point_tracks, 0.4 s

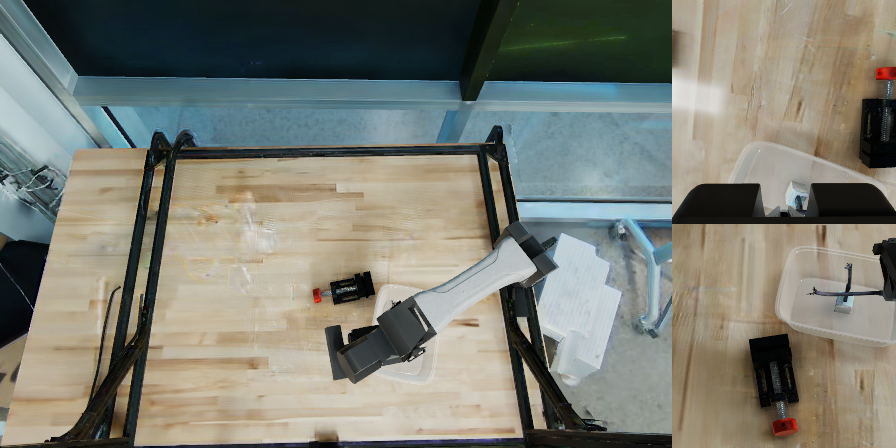R 106 250 917, -19 36 92, -19 -93 32, 5. Camera 1074, 0 -40 -92
0: (407.3, 339.1, 0.807)
1: (389.2, 352.5, 0.912)
2: (386.5, 340.0, 0.921)

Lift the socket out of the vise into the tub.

0: (405.7, 340.7, 0.810)
1: (389.2, 351.6, 0.918)
2: (387.0, 341.7, 0.925)
